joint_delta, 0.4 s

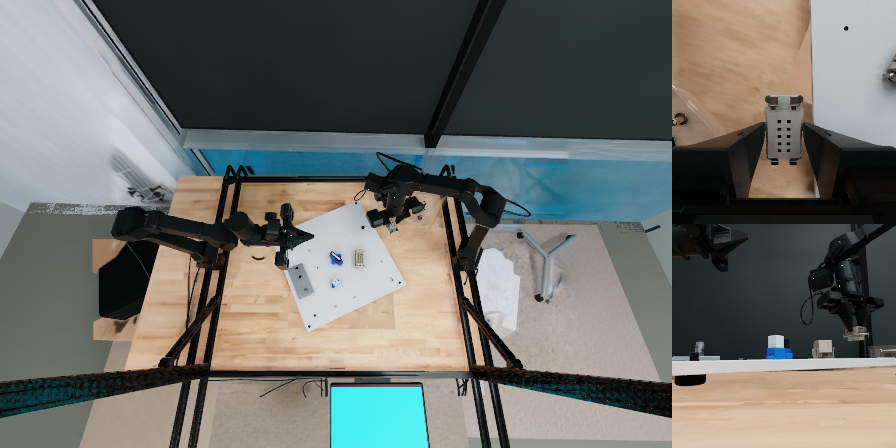R joints -28 102 80 -76 -7 41, 269 -115 109, -6 17 -98, 93 36 1, 33. Camera 459 307 1025, 1 -42 -91, -100 -2 -1

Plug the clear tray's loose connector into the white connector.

R678587623521463849467
